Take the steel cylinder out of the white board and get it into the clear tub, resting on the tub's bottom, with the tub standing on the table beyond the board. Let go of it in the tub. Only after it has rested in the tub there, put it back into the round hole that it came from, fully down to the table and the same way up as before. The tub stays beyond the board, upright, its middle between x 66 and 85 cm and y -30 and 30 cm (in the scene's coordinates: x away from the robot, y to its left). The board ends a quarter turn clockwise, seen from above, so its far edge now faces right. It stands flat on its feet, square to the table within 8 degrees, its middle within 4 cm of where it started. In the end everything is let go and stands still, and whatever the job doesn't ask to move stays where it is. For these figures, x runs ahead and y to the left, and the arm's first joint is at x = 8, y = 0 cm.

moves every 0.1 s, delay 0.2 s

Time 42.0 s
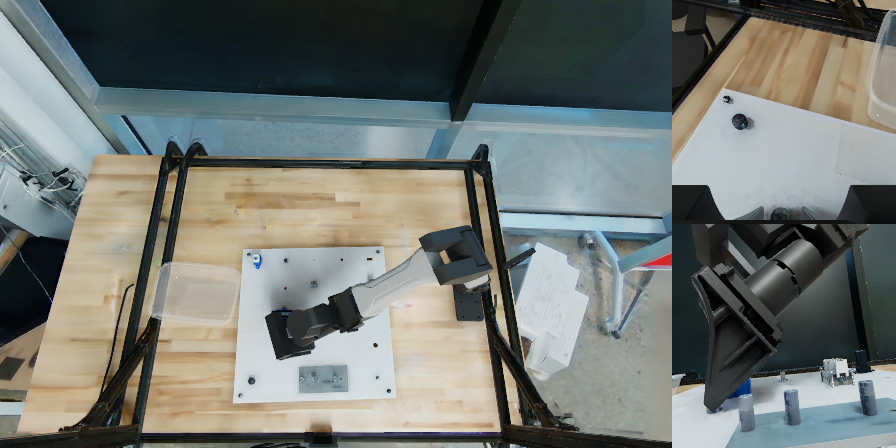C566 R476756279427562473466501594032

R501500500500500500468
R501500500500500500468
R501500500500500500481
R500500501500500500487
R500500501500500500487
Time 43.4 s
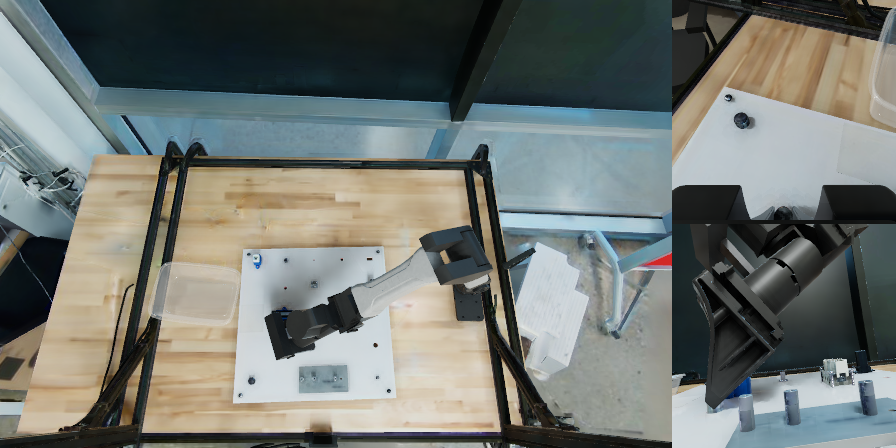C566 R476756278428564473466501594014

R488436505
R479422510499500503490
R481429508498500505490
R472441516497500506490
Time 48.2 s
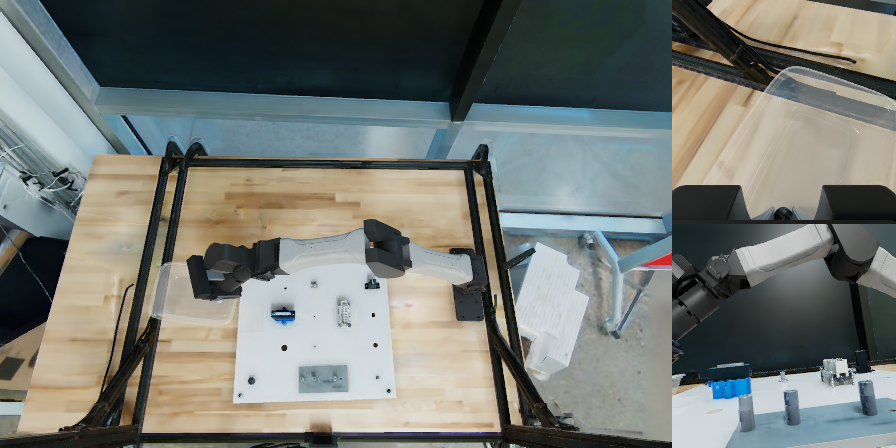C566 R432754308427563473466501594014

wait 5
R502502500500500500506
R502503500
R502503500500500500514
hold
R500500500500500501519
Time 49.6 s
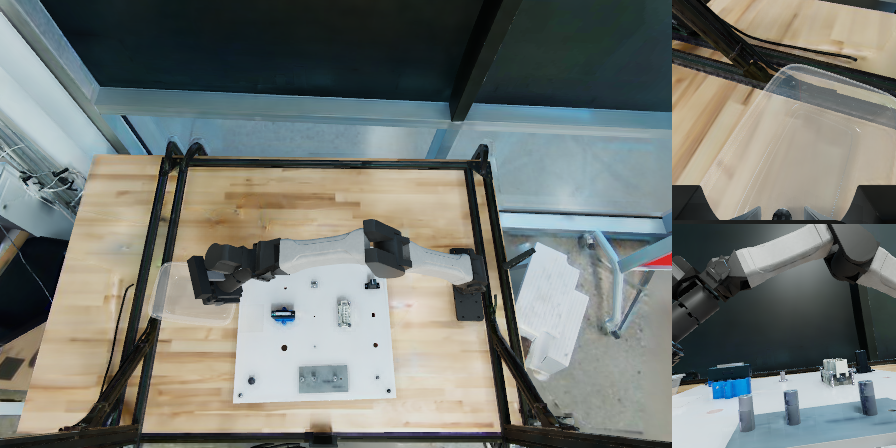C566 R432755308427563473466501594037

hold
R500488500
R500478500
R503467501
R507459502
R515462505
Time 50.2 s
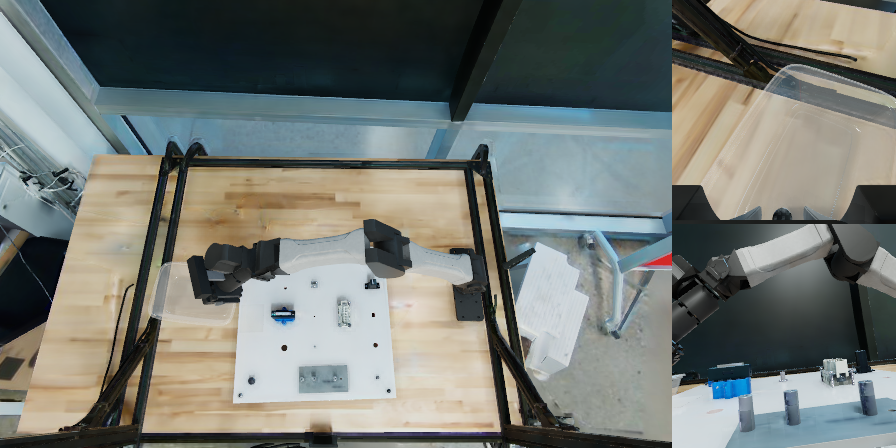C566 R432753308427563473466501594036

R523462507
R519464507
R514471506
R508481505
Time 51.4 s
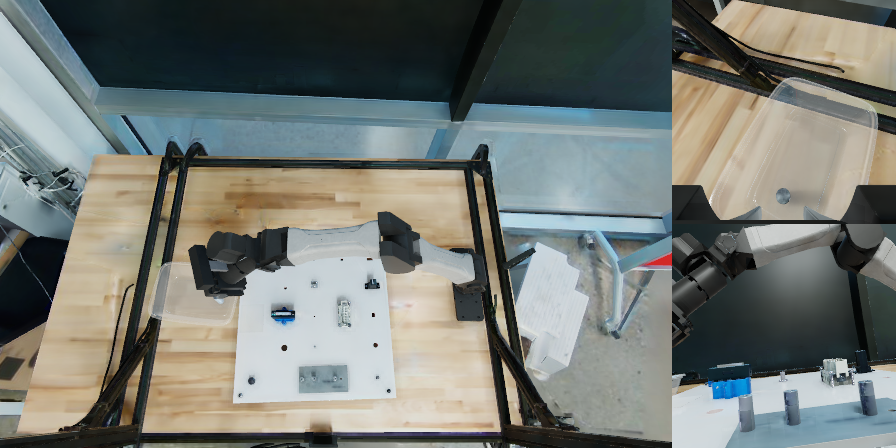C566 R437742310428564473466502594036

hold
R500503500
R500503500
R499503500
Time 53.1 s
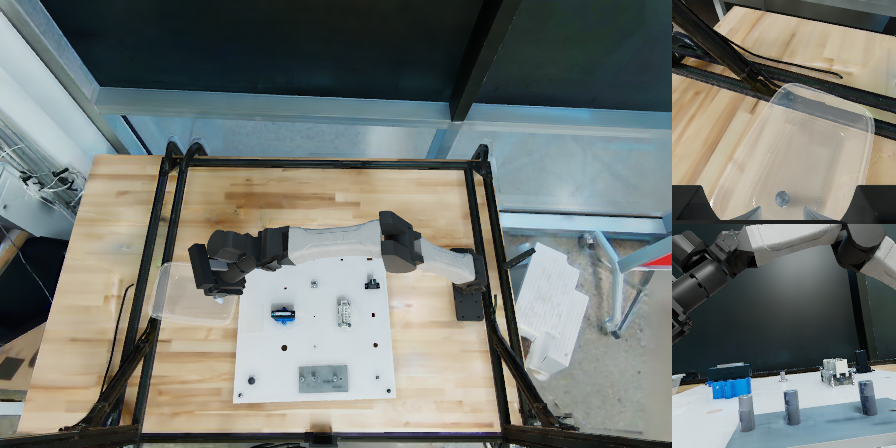C566 R436741310427562473466501594036

R491535496
R491532497
R491530497
R491531497
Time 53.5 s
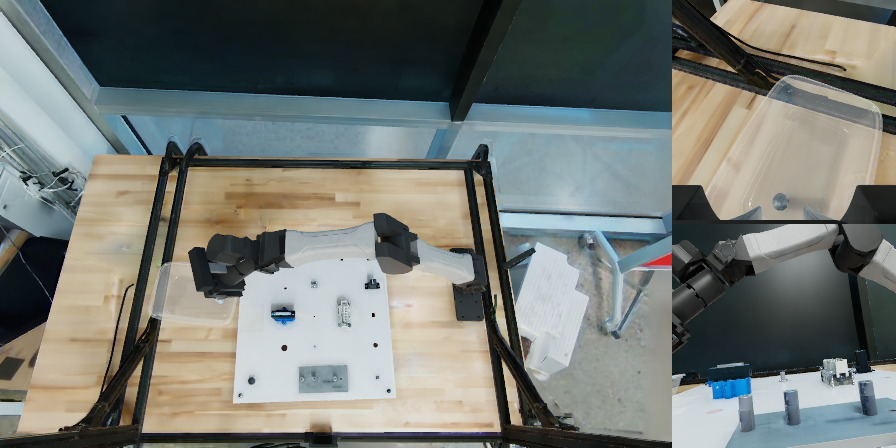C566 R435746310427563473466502594036

R492530497
R493528497
R494526497
R494523498
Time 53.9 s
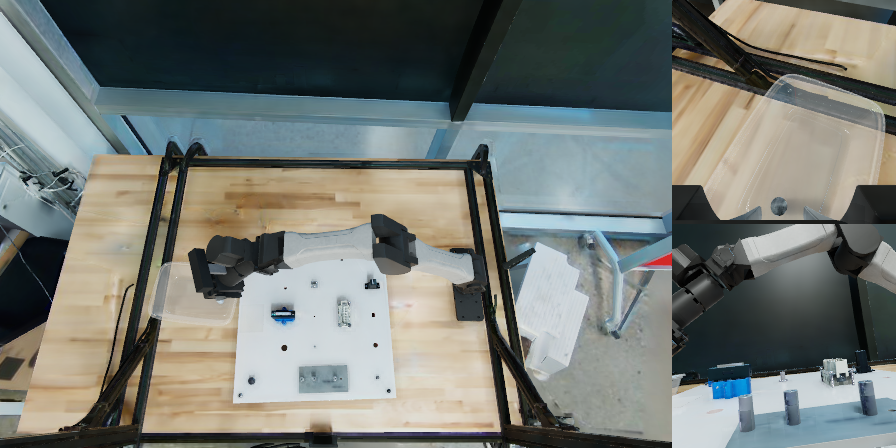C566 R434748310427563473466501594036

R494522498
R494523498
R495521498
R498514498
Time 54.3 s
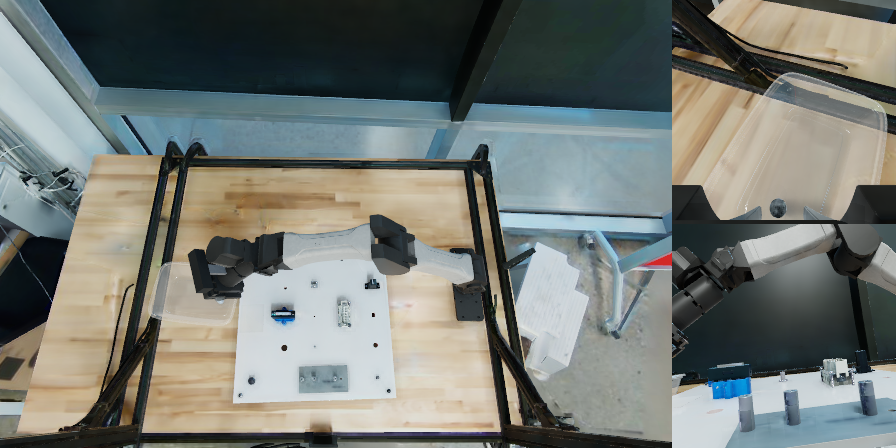C566 R433750310427562473466501594036

R498503499
R498495499
R498493498
R499494498
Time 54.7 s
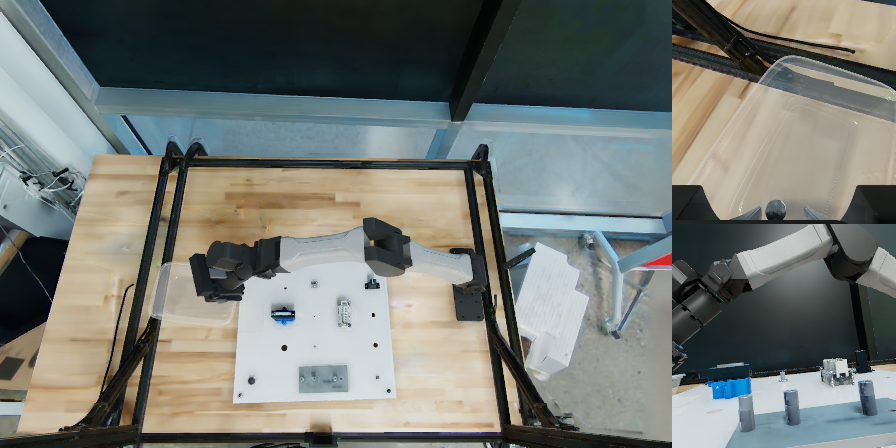C566 R433756310428564473466502594036

R500495498
R500496498
R500496499
R500496499
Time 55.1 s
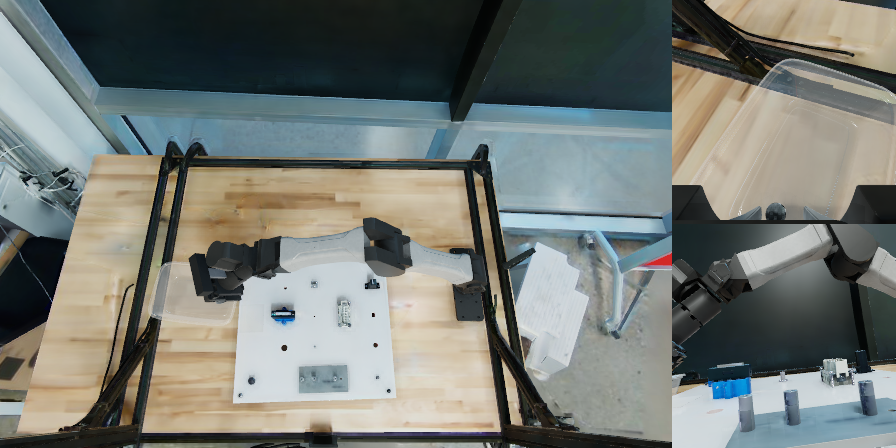C566 R433756310428563472466502594036

R500496500
R500496501
R500496501
R500496501500500501464
R500496501500500501464
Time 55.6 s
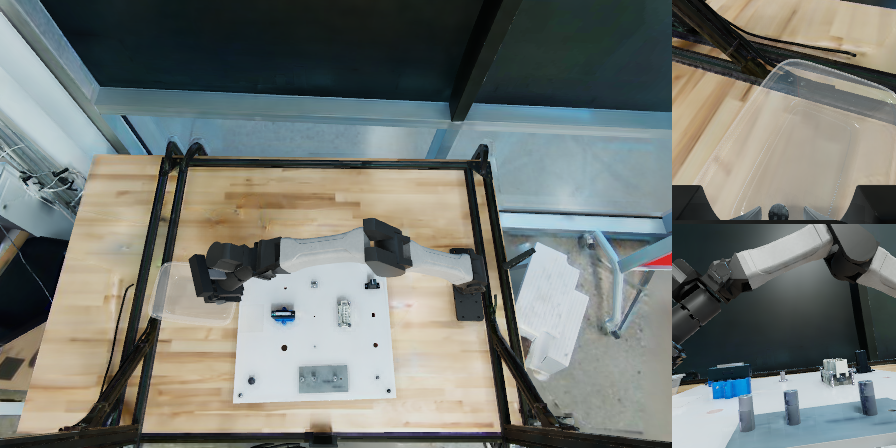C566 R433756309428563472466502594036

R500496501500500501478
R500496501500500501487
R500496501500500501487
R500496501500500501487
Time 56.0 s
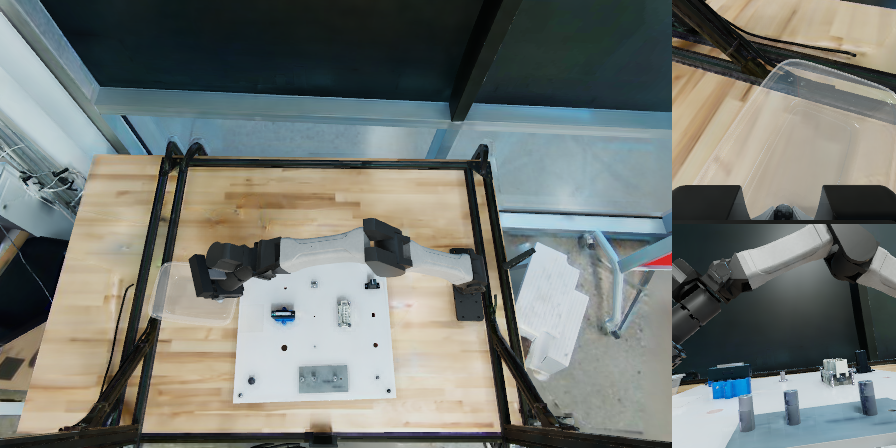C566 R433756309428563472466502594014

R501480501
R503464501
R505449501
R505434501
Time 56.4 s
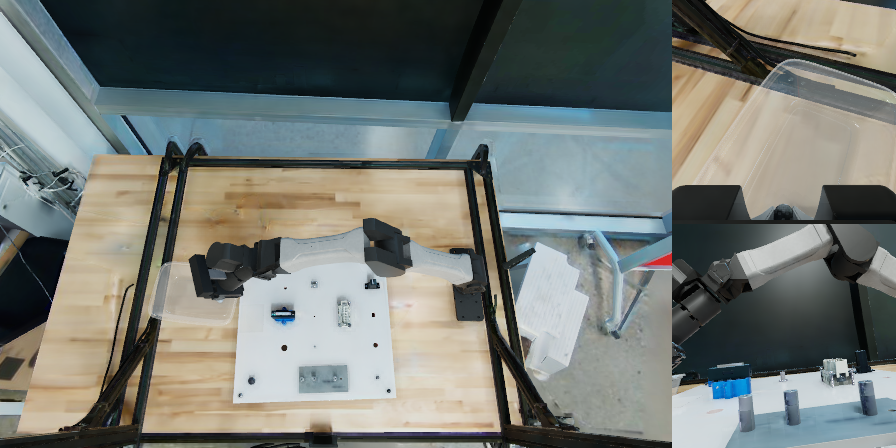C566 R433756309428563472466502594014

R507426501
R511428501
R520440501
R526451501
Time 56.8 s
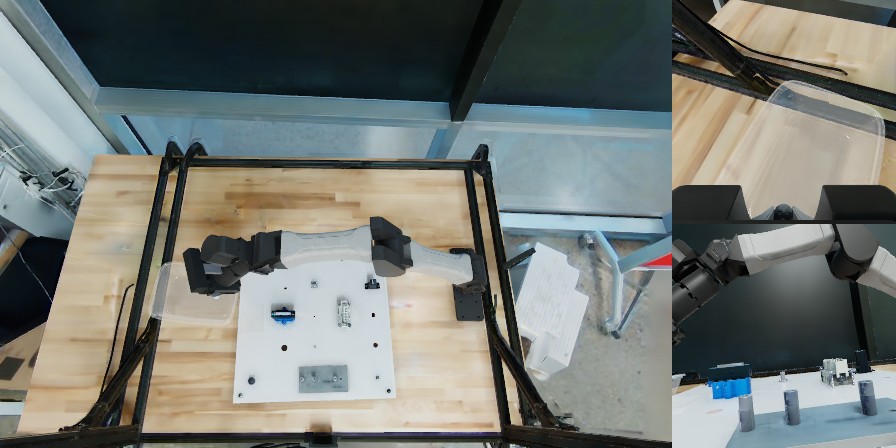C566 R433743309427563472466502594014

R536464501
R545476501
R537484501
R528485492501500501490
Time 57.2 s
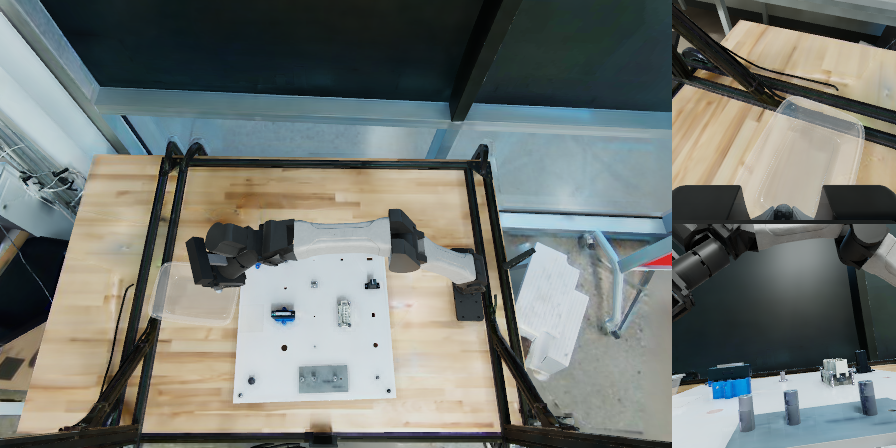C566 R441730309428563472466502594014

R523484482501500503490
R522487480
R520488471501500501490
R515488467502500501490
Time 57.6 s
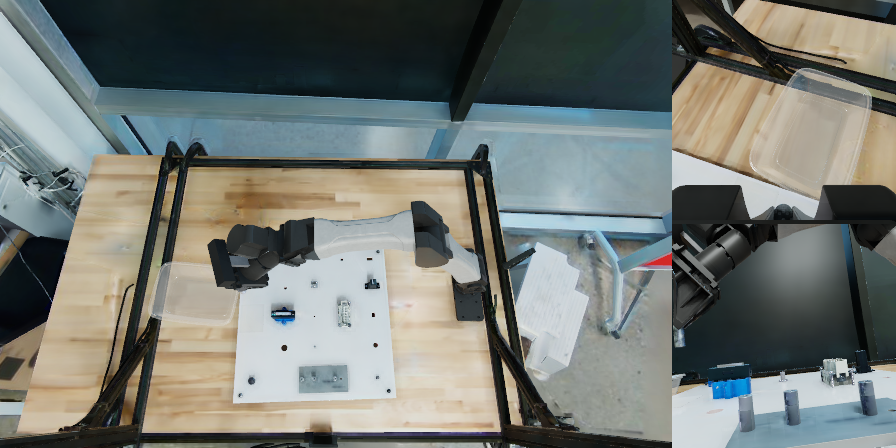C566 R454730307432568473466503594013

R515492464502501499490
R511494475
R515497476502502497490
R519500477503503495490
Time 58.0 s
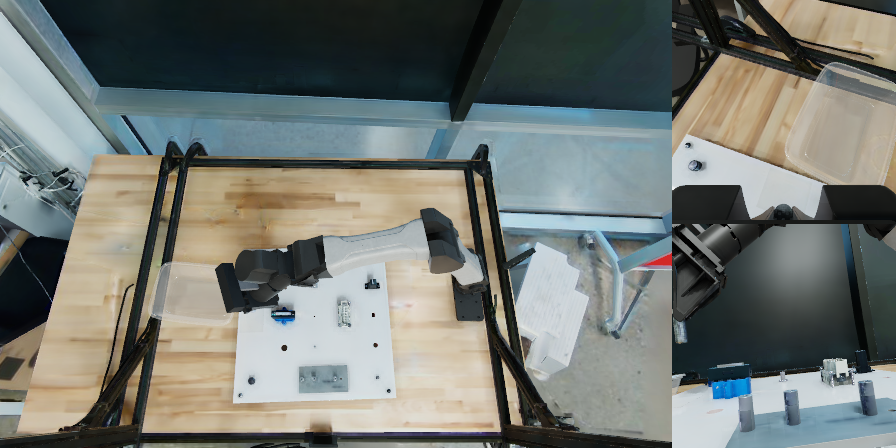C566 R459729295433569472463502593013

R524503472503504493490
R522501479503503494490
R525509480502502493490
R526518486503503492490
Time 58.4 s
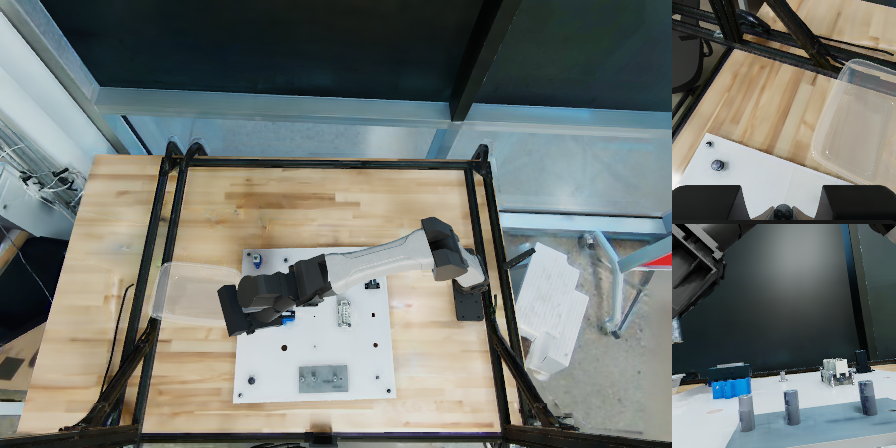C566 R462731286435572474464501593013

R527523488503503492490
R519516491503503494490
R515513494502502497490
R509509498
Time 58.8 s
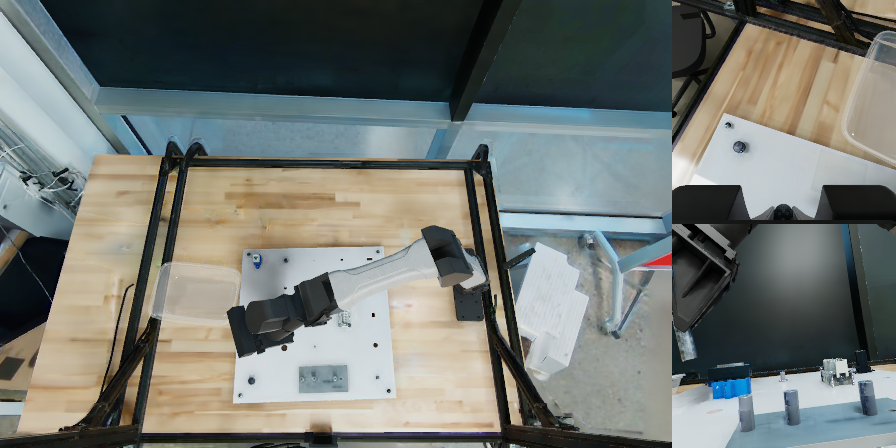C566 R470738280441577477465502594013

R508512502501502499490
R503509501
R499502498
R497501497499501503490
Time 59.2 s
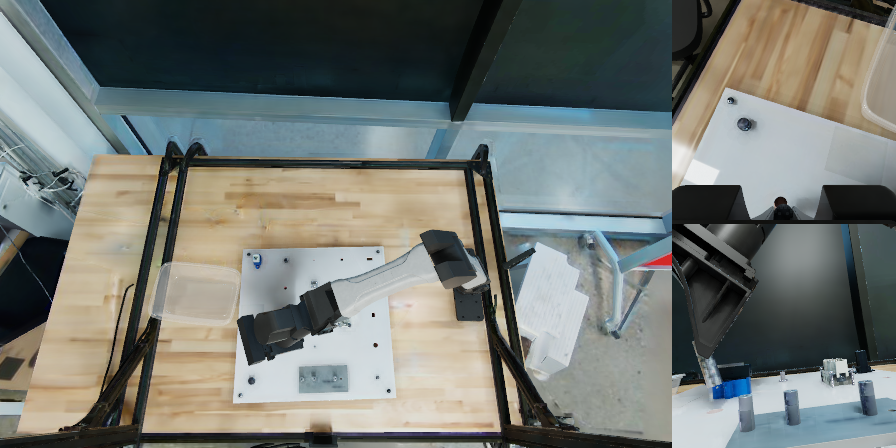C566 R475744279446581479465501594013

R498500497
R498498496499500503490
R498499497
R499500497
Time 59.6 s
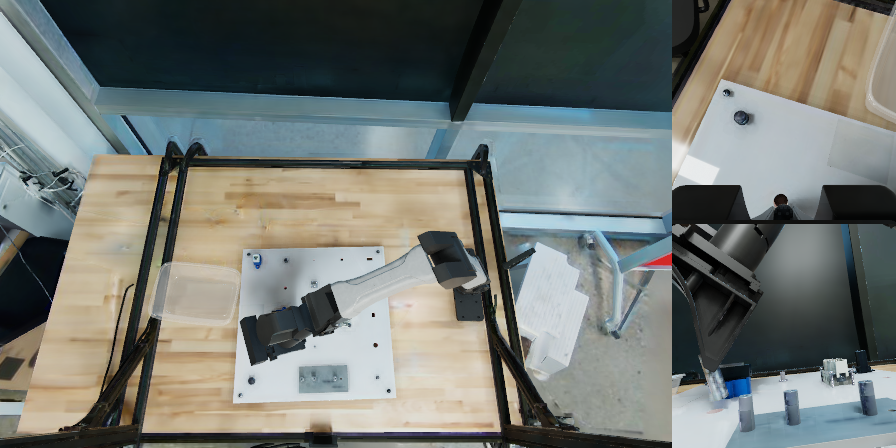C566 R476748279446582479466501594013

R498497497
R497493497499500503490
R497492497
R497492497
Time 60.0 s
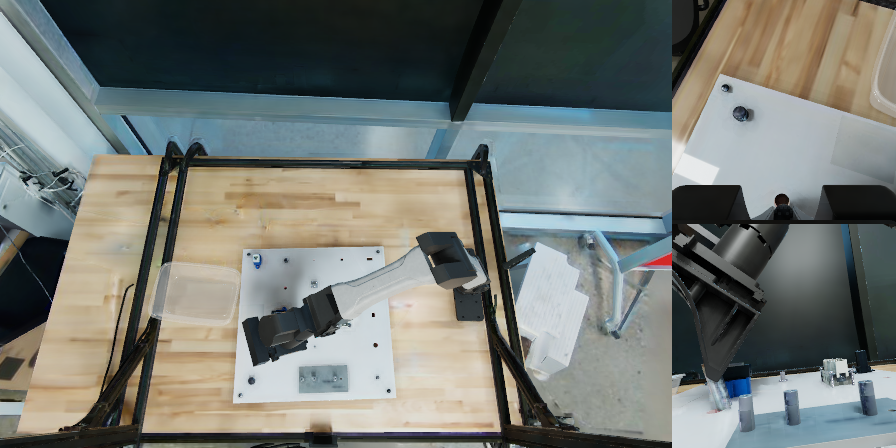C566 R477750279446582479466501594013

R497492497
R497492497
R497492498
R497492498
R497493499
R497494499
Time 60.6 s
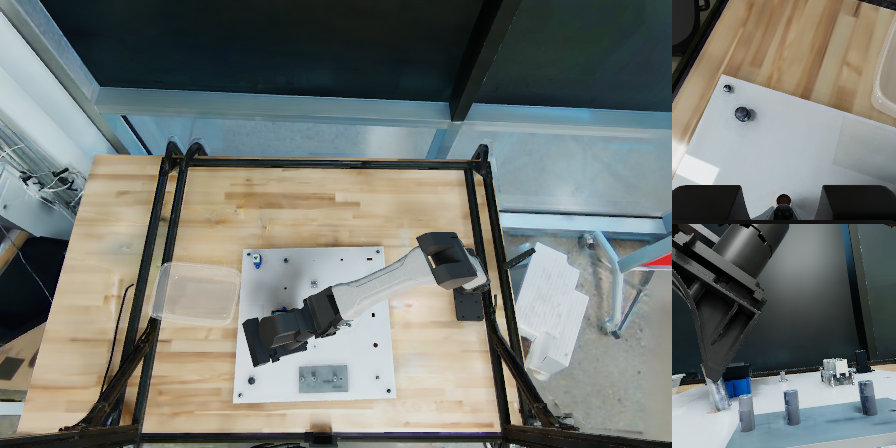C566 R477750278446581479466501594013

R497496499
R498498499
R498498499
R498498499
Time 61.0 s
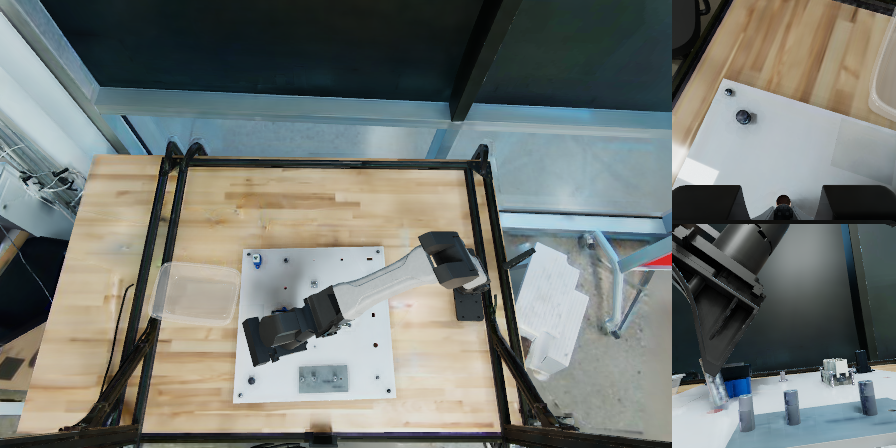C566 R476748278445581479466501594013

R498499499
R498499499
R498498499
R498499500
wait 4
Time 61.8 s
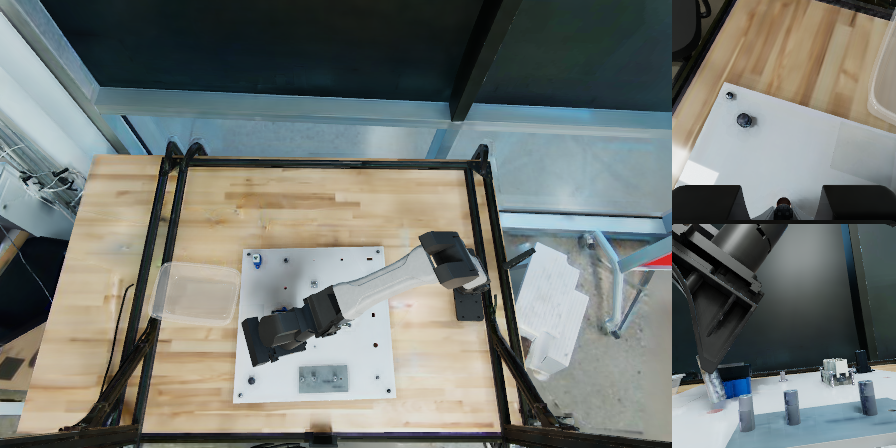C566 R476748278444580479466501594013

R501504500
R501507500
R502510500
R502513501
R504516501
R506519502
R507521503502500496490
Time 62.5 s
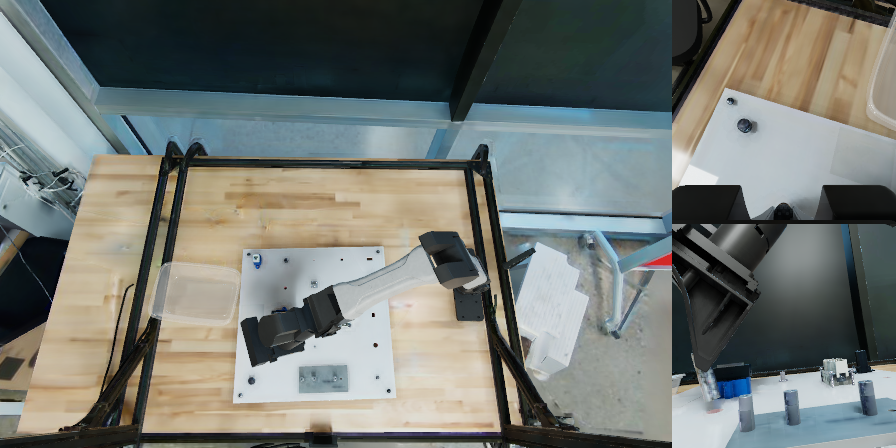C566 R475747278442579478466501594013

R508522503502500496490
R508522503502500496490
R507523503502500495490
R508523503502500495490
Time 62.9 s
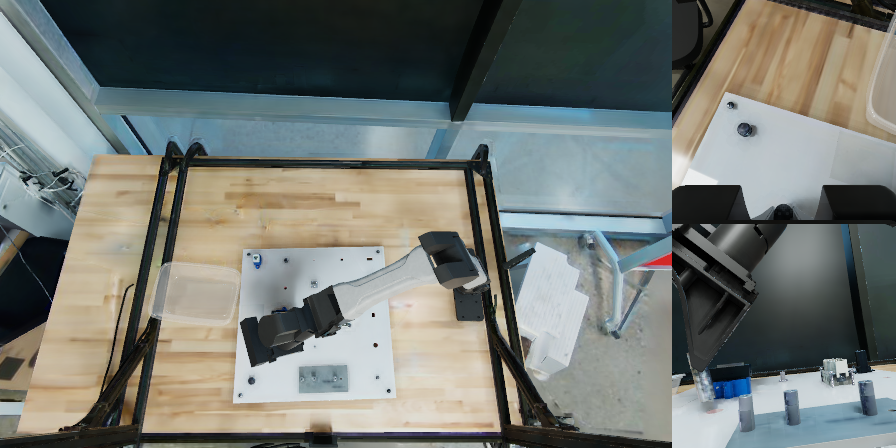C566 R474747277441578478466501594013

R508523503502500495490
R508523503502500495490
R508523503502500495490
R509524503502500496490
R510524504501500497490
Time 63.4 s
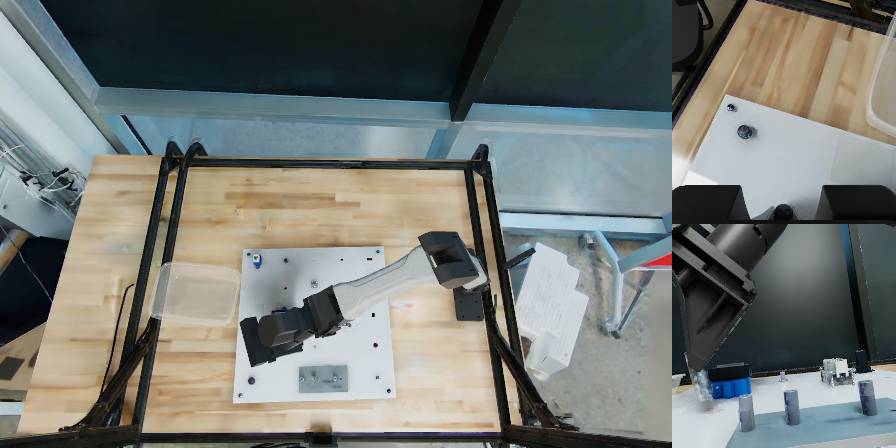C566 R473747277440577477466501594013

R511522504501500498490
R508513503500500501490
R509511503499500502490
R510510504499500503490
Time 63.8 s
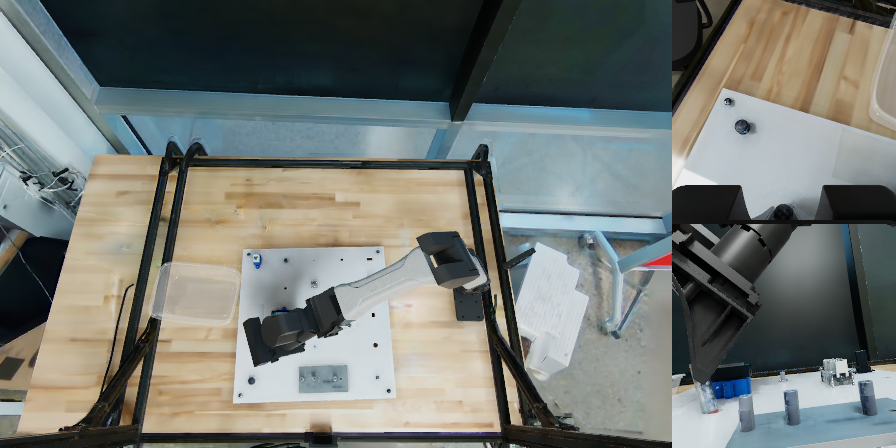C566 R474750278440576477466501594013

R511510504499500503490
R511510504499500503490
R511510504499500502490
R510510504499500502490
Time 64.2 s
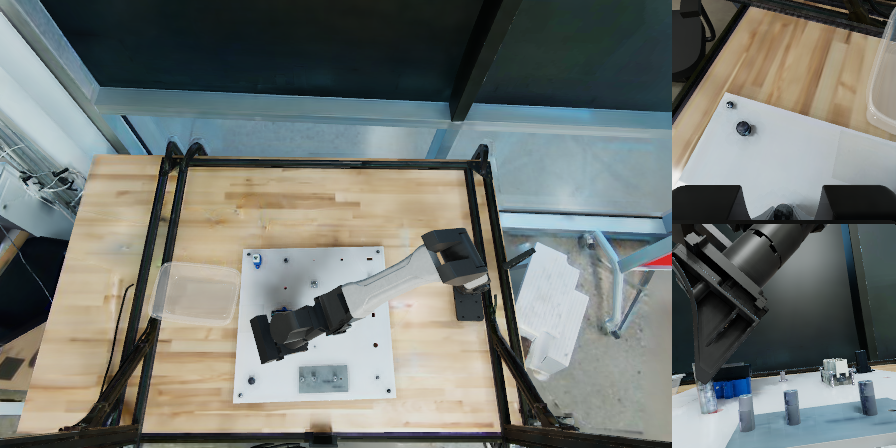C566 R475750278434571475466501594013

R510511504500500502490
R510510503500500501490
R509511503500500500490
R508511503500500499490
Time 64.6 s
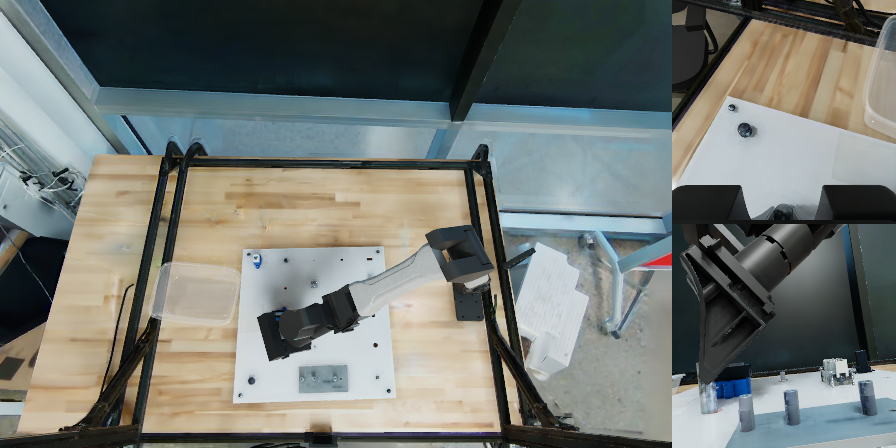C566 R475750278430566474466501594013

R508511503
R509511503
R510511503501500496490
R510511504502500496490
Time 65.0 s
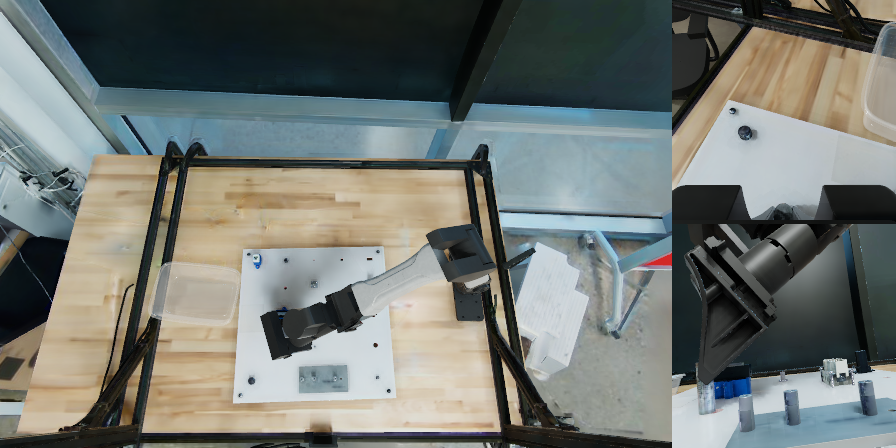C566 R475750278427563473466501594013

R510511504502500496490
R509511503502500496490
R509511503502500495490
R509510503502500495490
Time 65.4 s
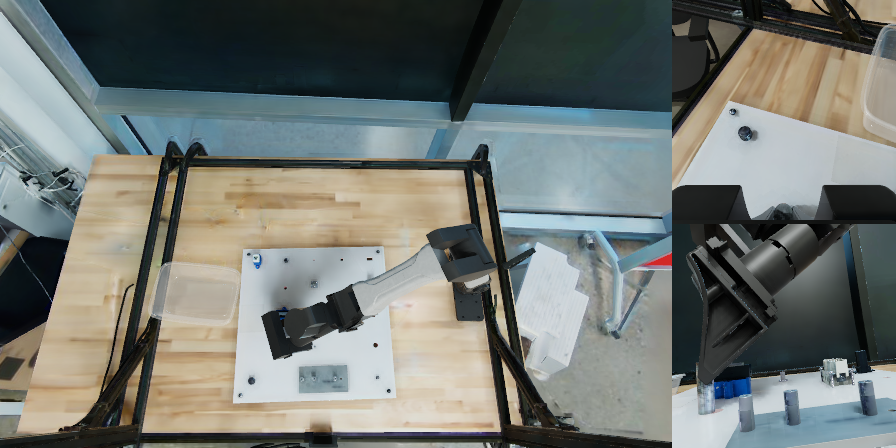C566 R475750278426562473466501594013

R509510503502500495490
R509510503502500495490
R508510503502500495490
R508510503502500495490
R508509503502500495490
R507509503502500496490
R507509502502500496490
R506509502501500496490
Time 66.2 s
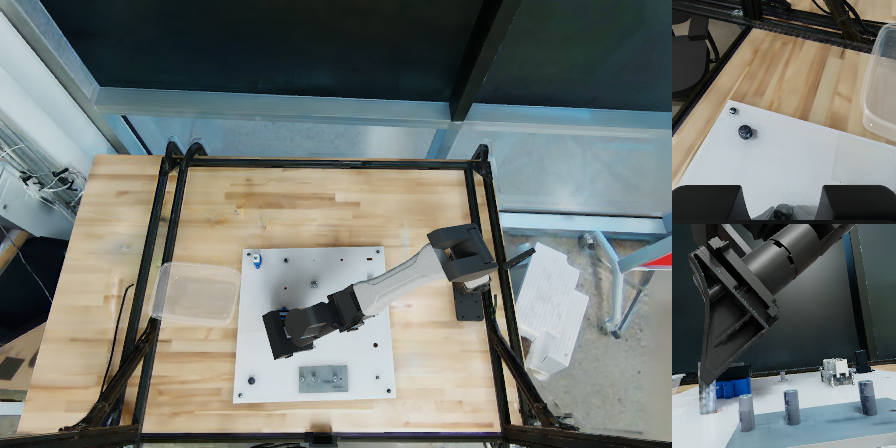C566 R475750278427562473466501594013

R505508502501500497490
R504507502
R504507501
R504507501
R504507501
R504507501
R504507501
R504507502
R504507502
R504507501
R503507501
R500492500
R497478498
R496467498
R494457497
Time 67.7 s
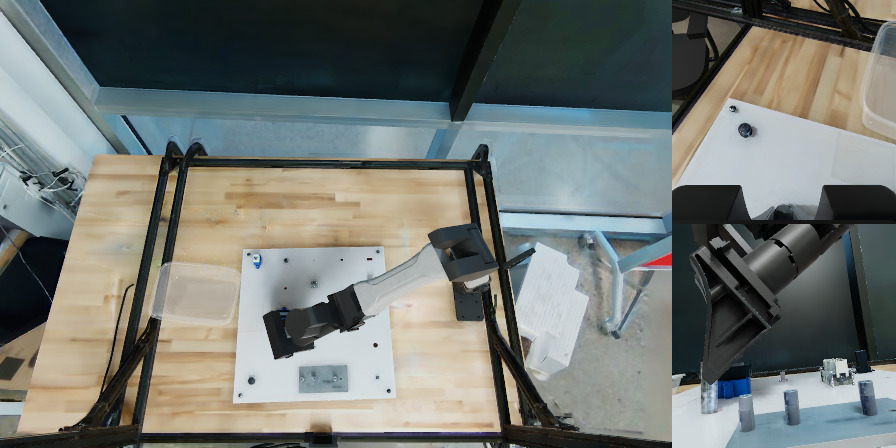C566 R476750278428564474466501594013

R486455495497499506490
R481456493496499510490
R478458492495499512490
R475458490494499514490
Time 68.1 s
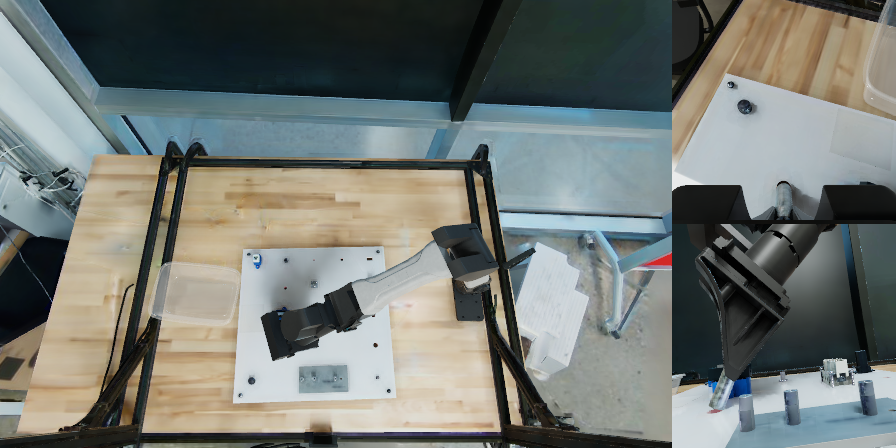C566 R481750280437574477467501594013

R473457490494499515490
R472457489493499516490
R472458489493499516490
R471459489493499517490
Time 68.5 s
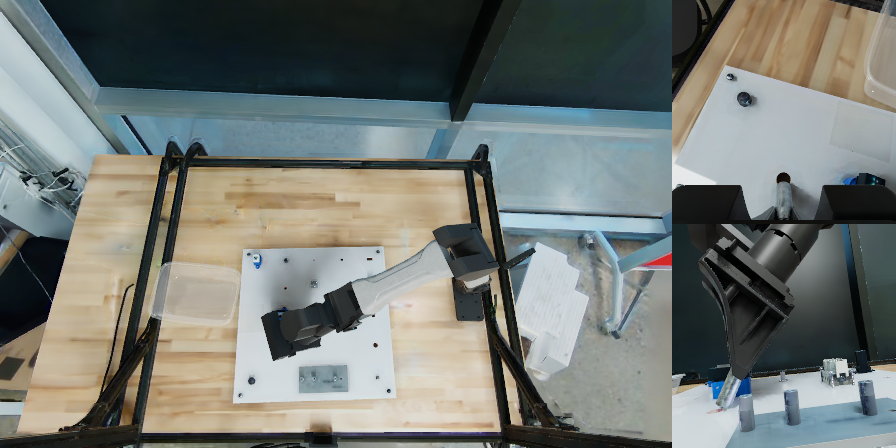C566 R483750281440577478467501594013

R472461489493500517490
R475466491494500515490
R478475492495500513490
R481484493496500510490
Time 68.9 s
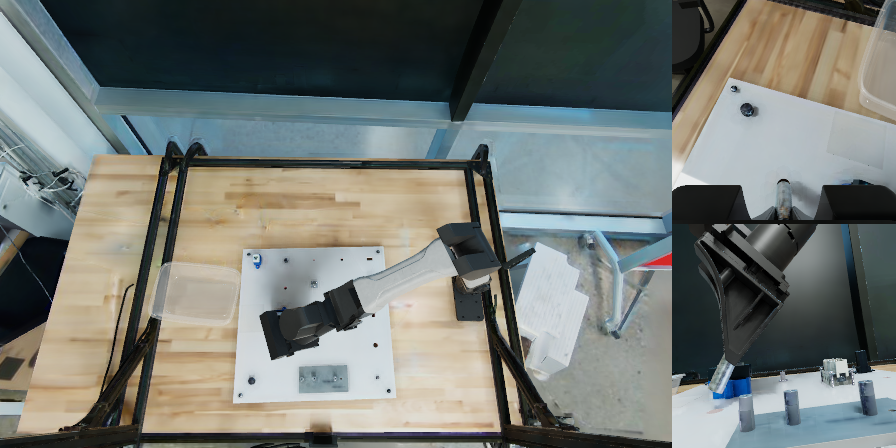C566 R481745280436574477467501594013

R485491495497500508490
R489495496498500506490
R492497497499500504490
R495500498
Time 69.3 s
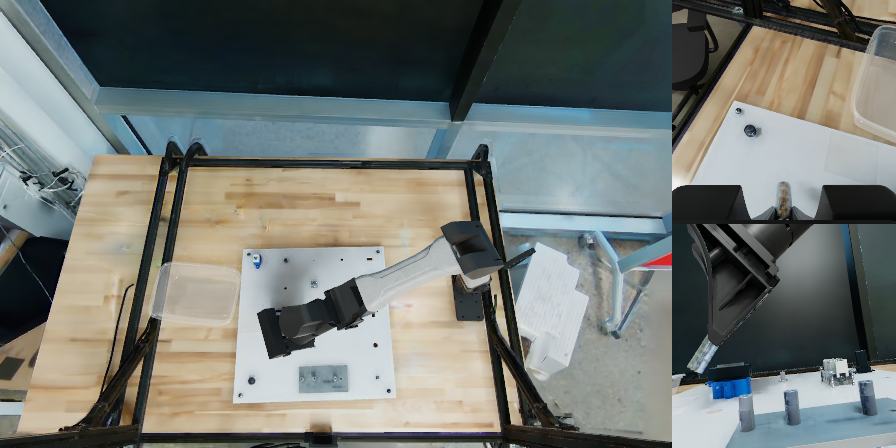C566 R477740279431568475467501594013

R499503500
R500504501
R501505501
R501505501
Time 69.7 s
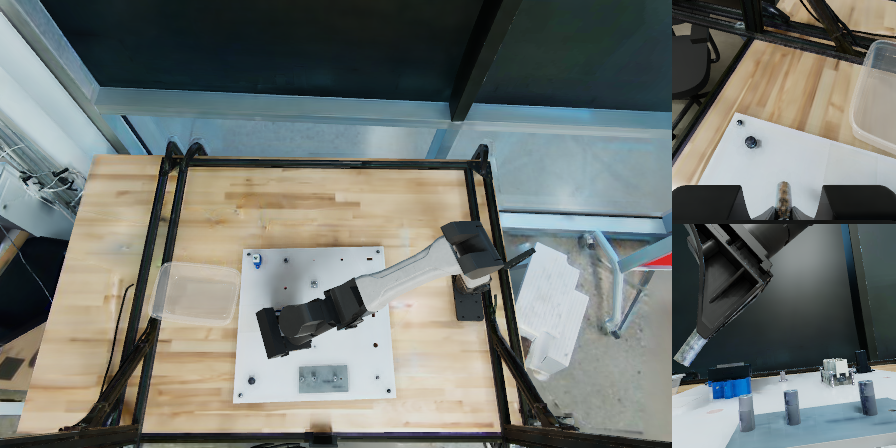C566 R475739278429565474467501594013

R501505501
R501505501
R501505501
R501505501
R501505500
R502508500503500491490
R502511501506500484490
R503516502507500481490
R511524505507500480490
R519530508507500481490
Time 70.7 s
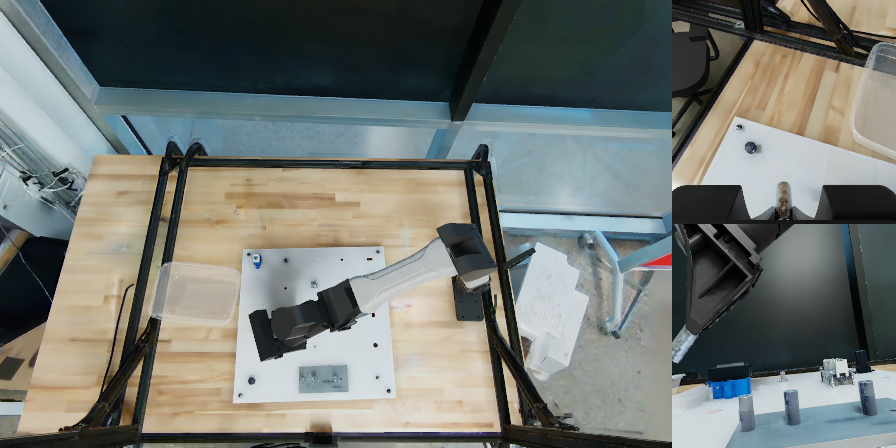C566 R472737277431567475466500594013

R521531508506500484490
R518527506504500488490
R513521504503500491490
R511520504502500493490
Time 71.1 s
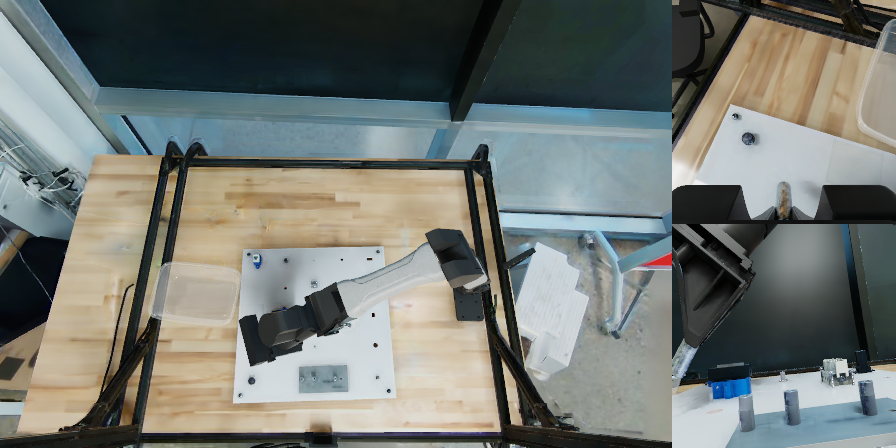C566 R473741277439576478466500594013

R511521503502500494490
R511521504502500494490
R511520503502500494490
R510520504502500494490
R510519503502500494490
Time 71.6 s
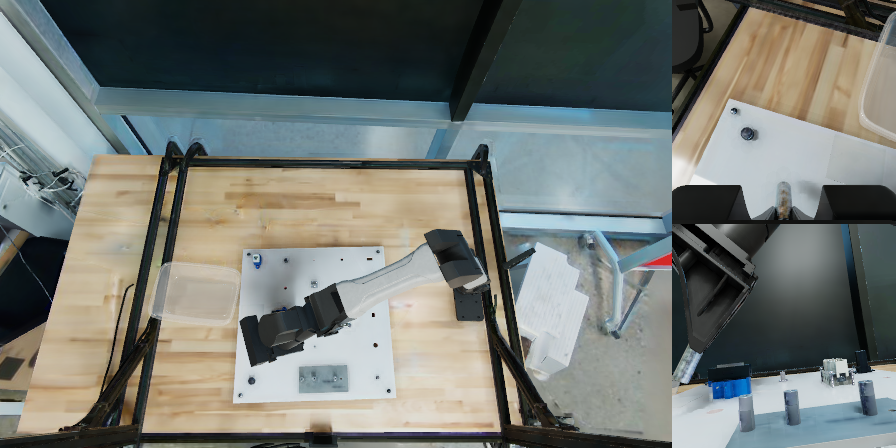C566 R474742277440577478466500594013

R509518504502500494490
R509517503502500495490
R507513502501500496490
R505508501501500497490
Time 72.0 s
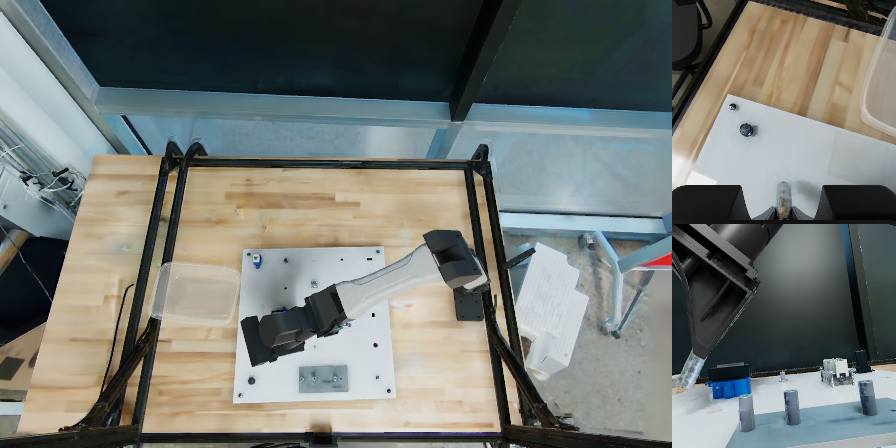C566 R475744278441578479466500594013

R502501501
hold
R501497500
R500497500
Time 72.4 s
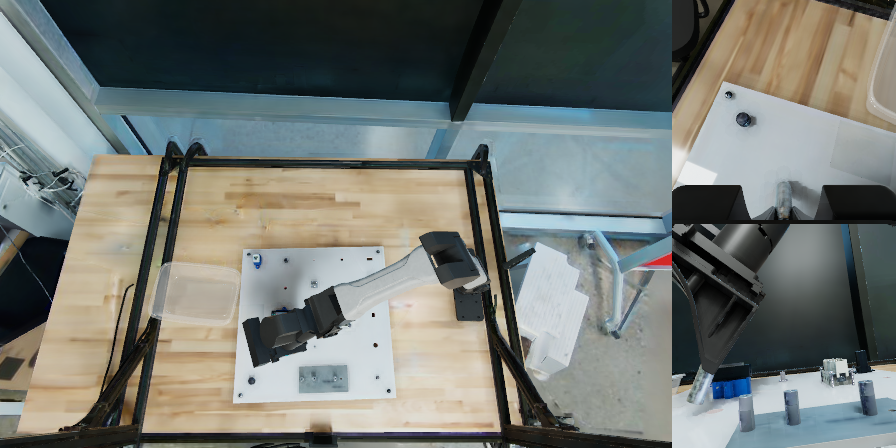C566 R476748278444580480466500594013

R500497500
R499497500
R499497499
R498496499
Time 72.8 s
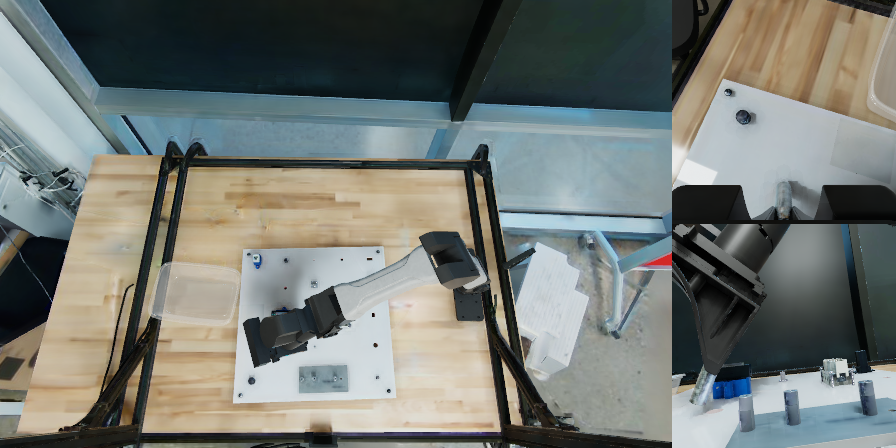C566 R477748278444581480466500594013

R498496499
R498496499
R499496499
R499497499
R500498500500500500490
R501498501500500499490
R502499501501500498490
R503500501
R503502500501500497490
R503505501501500496490
